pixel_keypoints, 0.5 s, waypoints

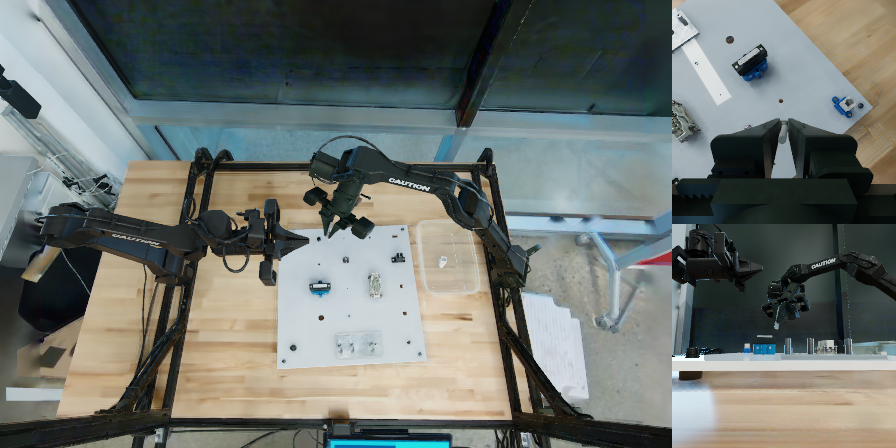R -19 26 952, -35 76 55, -81 -54 24, 8. Camera 1017, 0 -42 -91

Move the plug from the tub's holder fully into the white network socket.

R488470519463513519460504522
